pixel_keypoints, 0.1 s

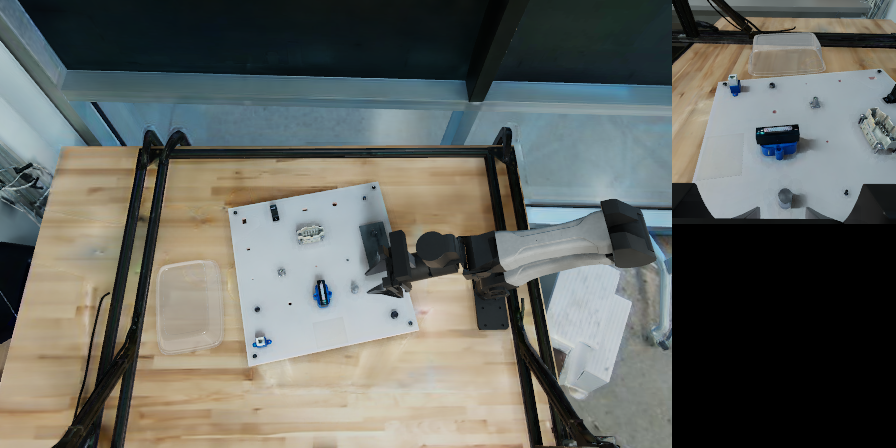R 77 129 1024, -90 24 36, -8 -91 41, 39. Camera 1074, 2 -41 -91

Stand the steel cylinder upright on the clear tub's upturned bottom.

R576574515526607515524574512
